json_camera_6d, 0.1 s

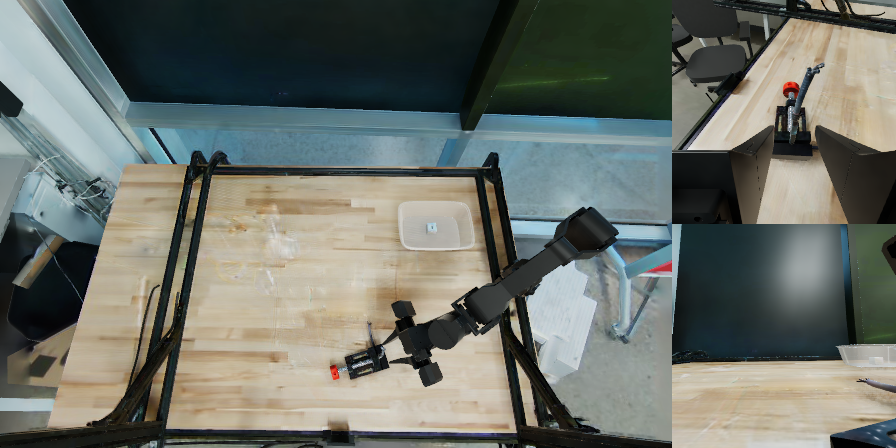R 127 298 886, -75 49 44, -32 -86 40, 38. Camera 1036, 0 -43 -90
{"arm": {"position": [0.127, 0.298, 0.886], "rotation": [-0.576, -0.156, -0.802, -0.323, -0.858, 0.399], "gripper": 0.038}}

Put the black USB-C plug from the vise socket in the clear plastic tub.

{"arm": {"position": [0.122, 0.300, 0.889], "rotation": [-0.576, -0.155, -0.803, -0.323, -0.859, 0.397], "gripper": 0.030}}
